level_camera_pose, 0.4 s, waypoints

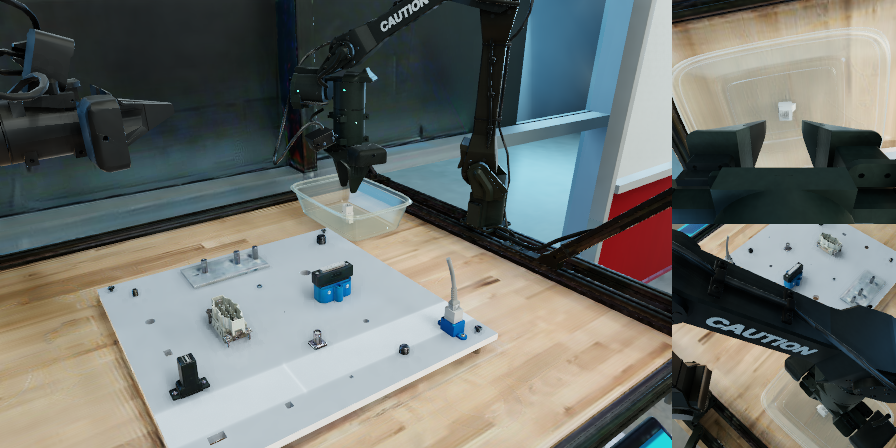R 24 317 926, 0 100 -1, 42 -1 -91, 37. Camera 396, 0 40 92, 100 0 0
R506579482500600499542499409037

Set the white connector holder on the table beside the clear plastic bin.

R506589482500600500543500410038
